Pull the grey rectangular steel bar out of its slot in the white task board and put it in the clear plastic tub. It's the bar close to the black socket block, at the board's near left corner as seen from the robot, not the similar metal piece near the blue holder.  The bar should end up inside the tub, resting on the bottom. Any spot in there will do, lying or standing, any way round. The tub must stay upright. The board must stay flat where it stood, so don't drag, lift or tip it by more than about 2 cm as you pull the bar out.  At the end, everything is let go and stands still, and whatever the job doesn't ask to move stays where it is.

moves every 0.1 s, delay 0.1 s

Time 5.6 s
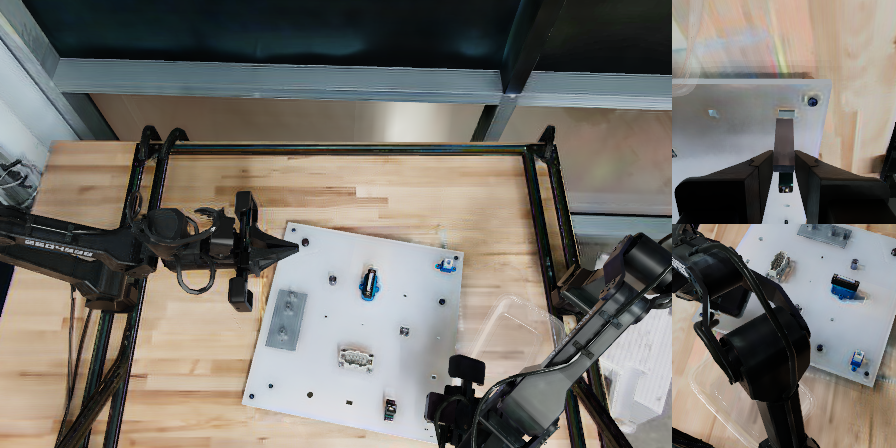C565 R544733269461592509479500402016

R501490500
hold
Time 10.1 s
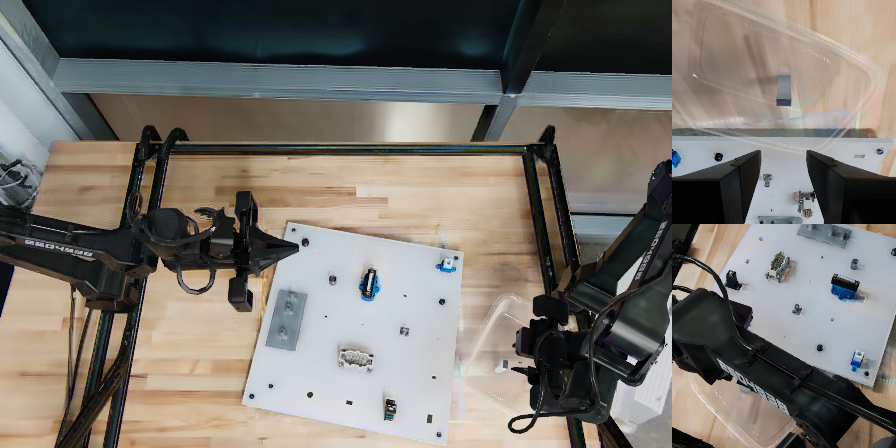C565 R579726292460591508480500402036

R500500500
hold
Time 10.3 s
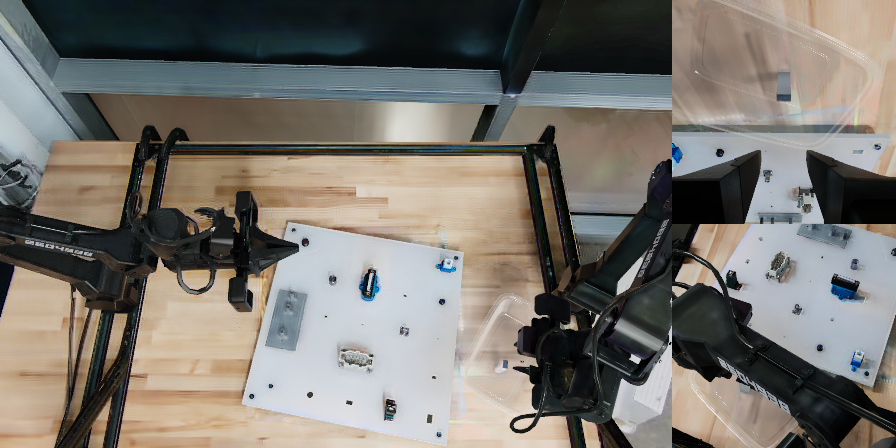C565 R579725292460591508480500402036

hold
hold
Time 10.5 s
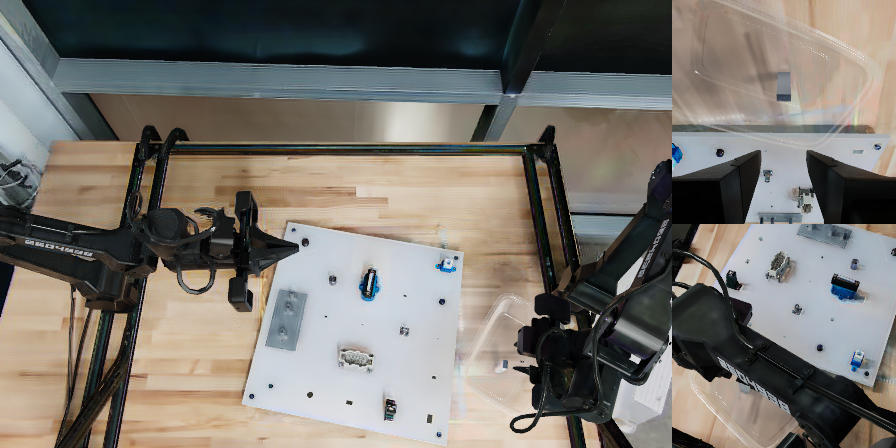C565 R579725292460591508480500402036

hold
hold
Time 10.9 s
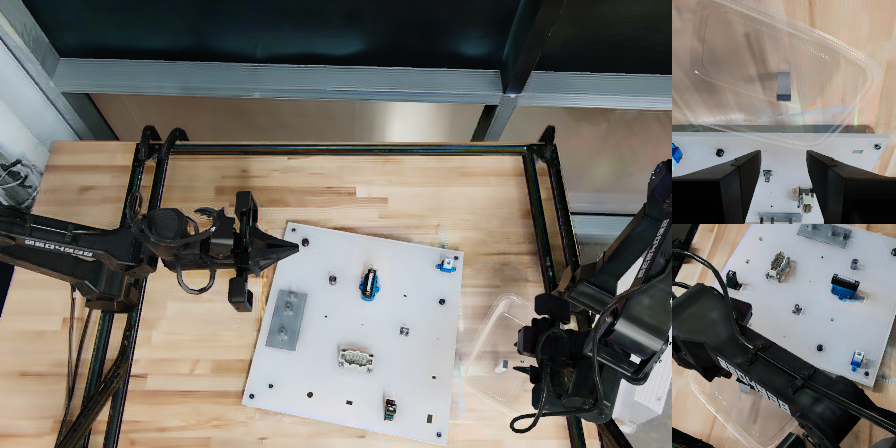C565 R579725292460591508480500402036

hold
hold
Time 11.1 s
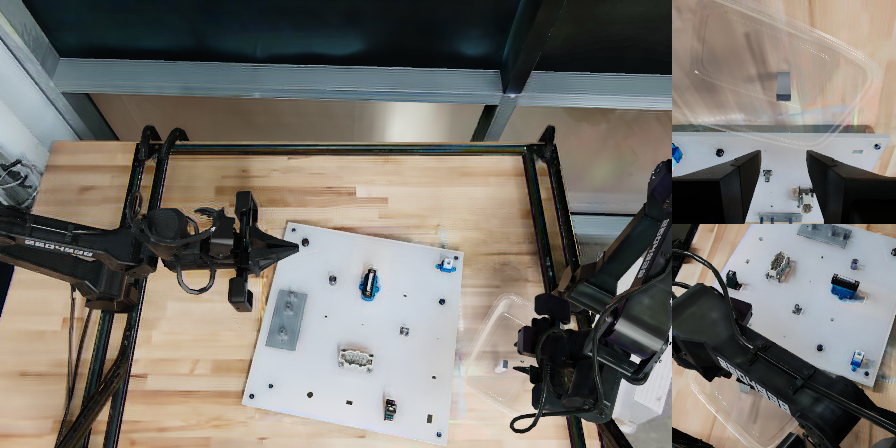C565 R579725292460591508480500402036

hold
hold
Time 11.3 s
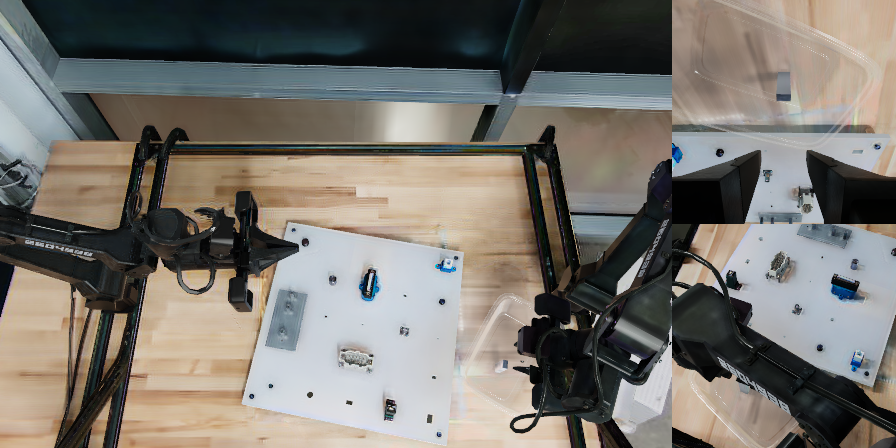C565 R579725292460591508480500402036

done
